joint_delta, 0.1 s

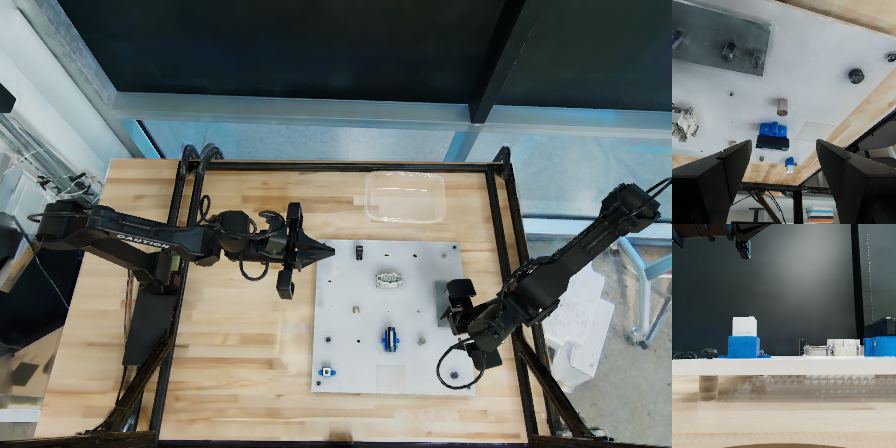R joints 39 64 42 -41 12 22, 225 133 128, 47 11 -88, -24 97 -1, 60. Camera 482 304 1059, 0 -42 -91, -100 -1 1

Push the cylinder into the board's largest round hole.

done
